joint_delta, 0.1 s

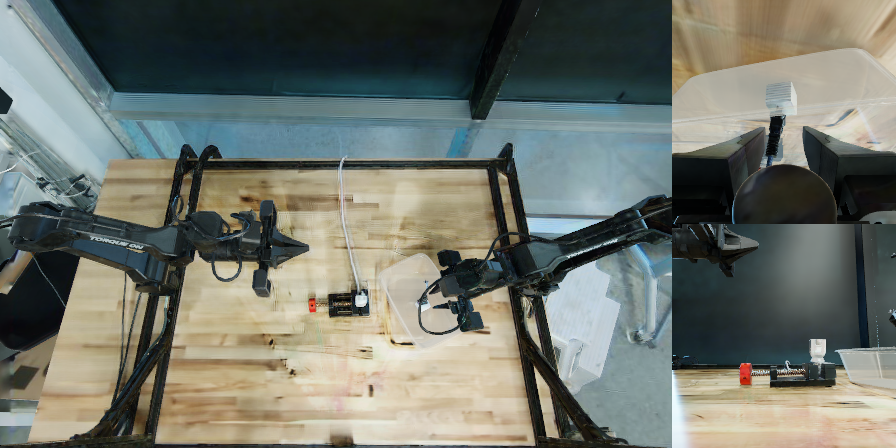R joints 13 54 19 -18 2 1, 240 49 60, 60 10 -79, -20 98 -2, 30. Camera 469 304 1018, 1 -43 -90, -100 -1 -1

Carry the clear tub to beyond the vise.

R643528578379641576501
